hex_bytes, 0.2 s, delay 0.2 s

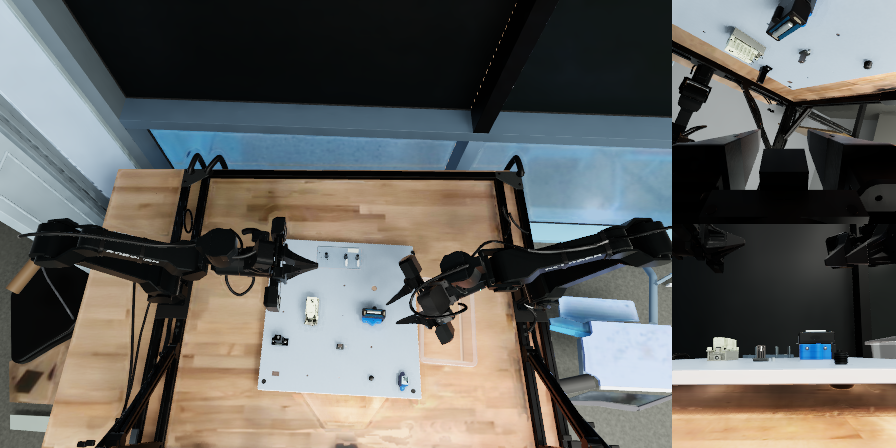R 128 893 211, -83 49 -27, 47 33 -82, 41. Camera 1079, 0 91 42, 100 0 0

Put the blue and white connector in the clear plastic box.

82191A87370F8B86C3805
